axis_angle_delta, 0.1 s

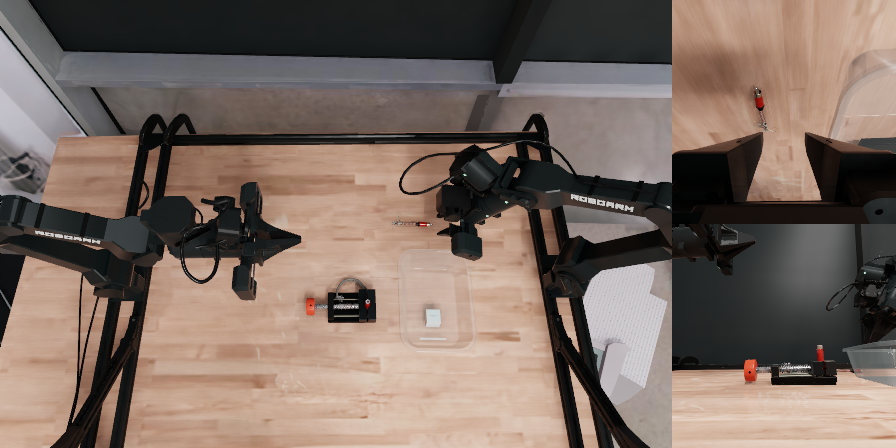R 253 -108 82, 49 -4 -87, 7 100 0, 37. Camera 474 311 1012, 0 -41 -91, -100 0 0

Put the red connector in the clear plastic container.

position: -0.2 -1.3 -0.5; rotation: -0.08 -0.99 -0.09 2.1; gripper: 3.7
